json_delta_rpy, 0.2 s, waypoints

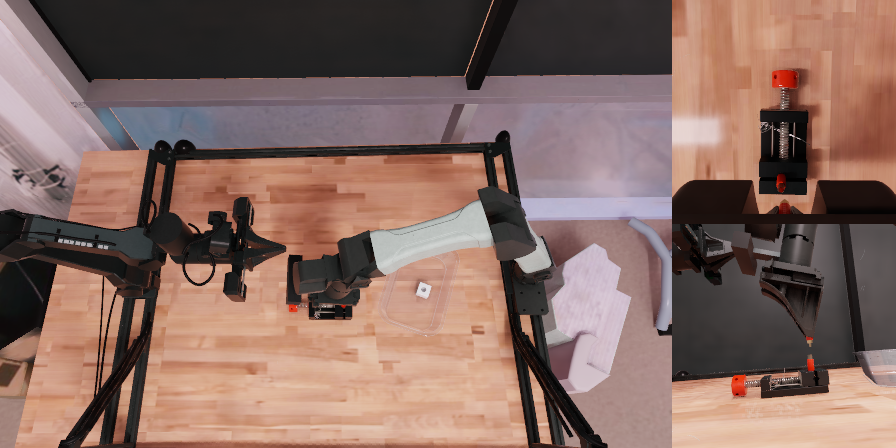R 421 71 98, 24 0 -97, 0 -100 0, 8. Camera 442 316 1080, 0 -39 -92, -100 1 0

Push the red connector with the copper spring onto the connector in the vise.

{"arm": {"position": {"x": 2.8, "y": 3.5, "z": -8.0}, "rotation": {"roll": 0.0, "pitch": 0.0, "yaw": 0.1}, "grip": 0.00}}
